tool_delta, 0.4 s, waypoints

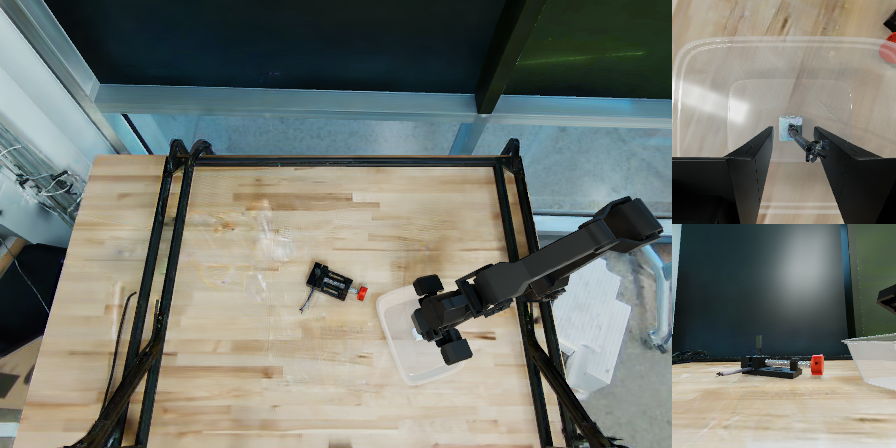R 200 978 197, -37 92 -12, -31 0 95, 37. Camera 1039, 0 91 42, 100 0 0

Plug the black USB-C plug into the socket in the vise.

R498499509500500500481
